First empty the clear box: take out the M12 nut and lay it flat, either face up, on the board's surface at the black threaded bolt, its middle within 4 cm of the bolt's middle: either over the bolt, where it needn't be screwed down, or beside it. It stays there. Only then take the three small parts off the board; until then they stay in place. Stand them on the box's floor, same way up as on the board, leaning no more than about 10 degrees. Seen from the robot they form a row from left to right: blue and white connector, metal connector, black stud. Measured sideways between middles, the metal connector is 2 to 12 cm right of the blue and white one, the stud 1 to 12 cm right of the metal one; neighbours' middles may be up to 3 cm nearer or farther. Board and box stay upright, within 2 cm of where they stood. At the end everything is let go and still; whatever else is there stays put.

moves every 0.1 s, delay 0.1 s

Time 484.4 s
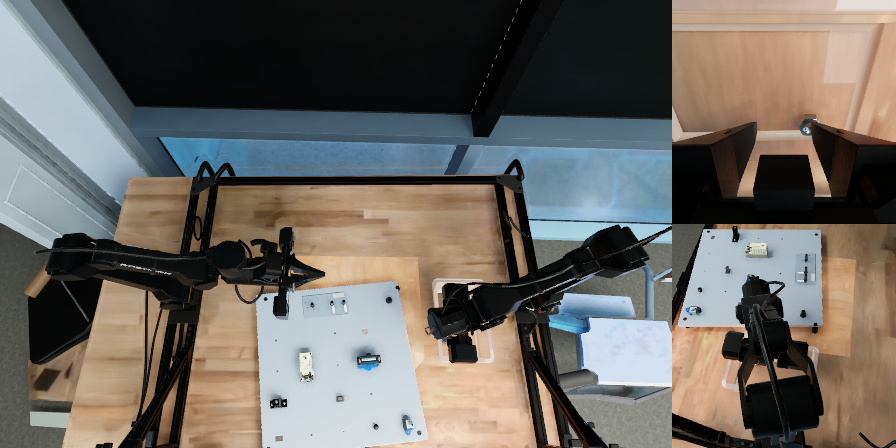C566 R572768294489599496499496400047

R500500493
R500500496
R500499495
R500499495499500500500
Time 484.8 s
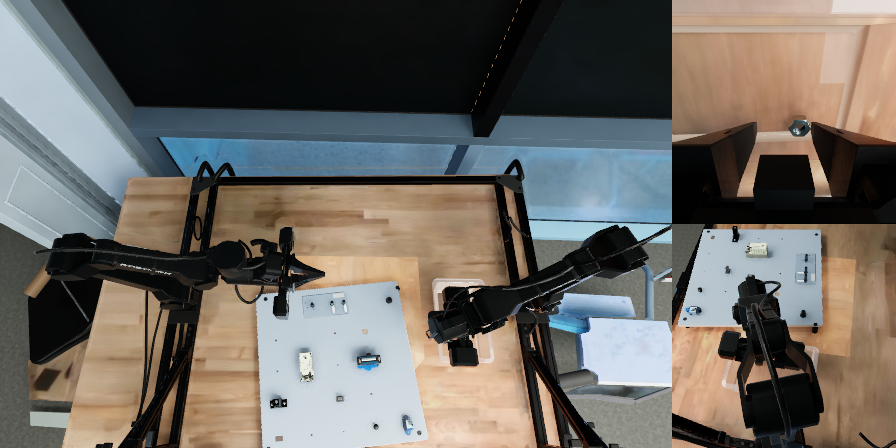C566 R572768292489599495498495400047

R500499494498500500500
R500500496
R500501495
R500501494499500500500
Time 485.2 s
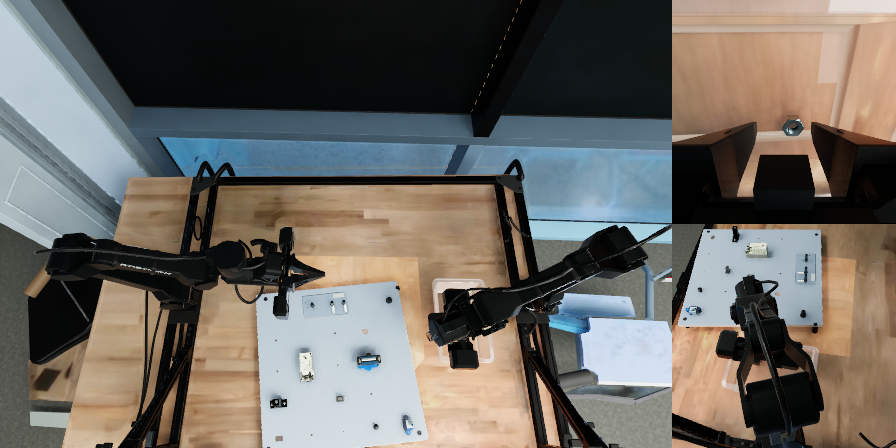C566 R572768290489599494498493400047

R501502494498500500500
R501504496
R500506498
R500505500
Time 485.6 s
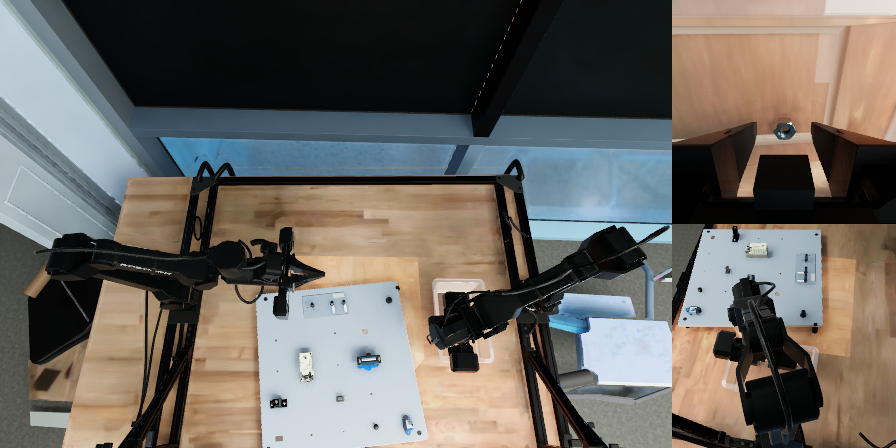C566 R572770288489599492498492400047

R500504500
R500504500
R500503500
hold
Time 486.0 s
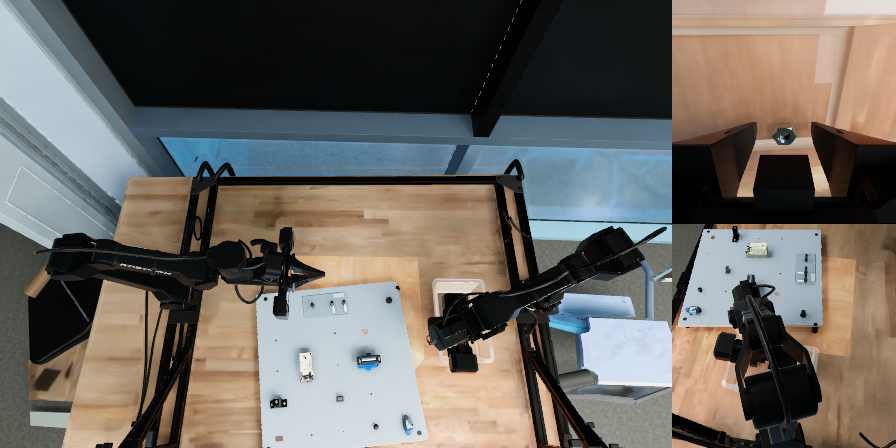C566 R572771288489599492498492400047

hold
hold
R500500500500500500460
R500500500500500500460
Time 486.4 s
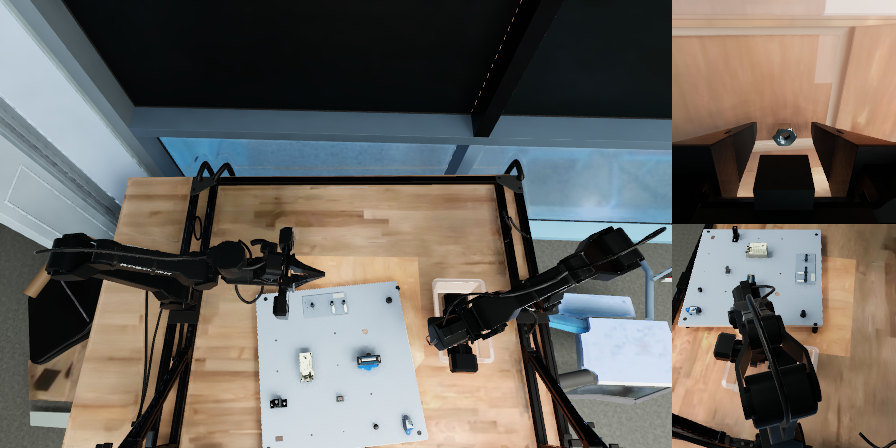C566 R572771288489599492498492400040

R500500500500500500466
R500500500500500500482
R500500500500500500482
R500500500500500500482
